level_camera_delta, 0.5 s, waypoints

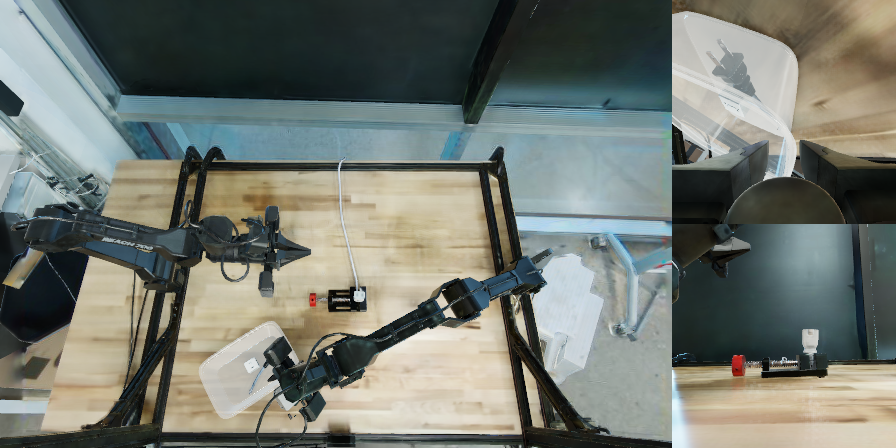R -142 978 40, -72 68 -12, 52 41 -75, 25. Camera 1029, 0 91 42, 100 0 0

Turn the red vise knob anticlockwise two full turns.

R531451505500500500509
